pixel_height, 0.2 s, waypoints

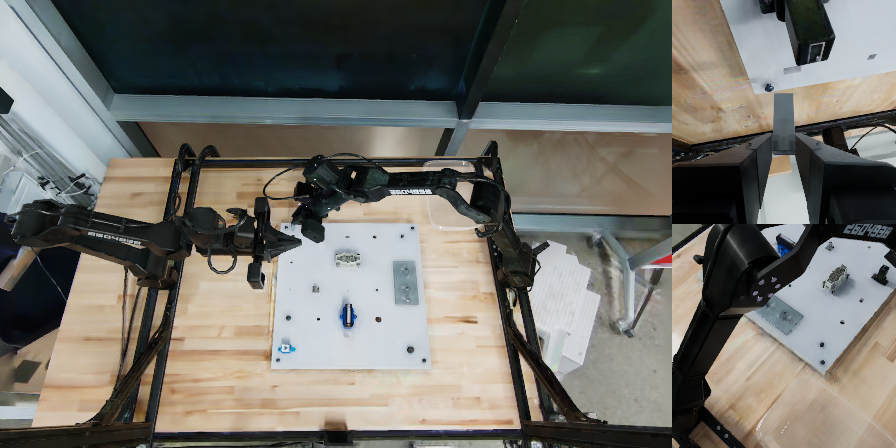R -101 911 448, -73 68 -10, -2 -17 -99, 16. Camera 1010, 0 90 43, 100 0 0

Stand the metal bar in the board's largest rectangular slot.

R294226090500499501484
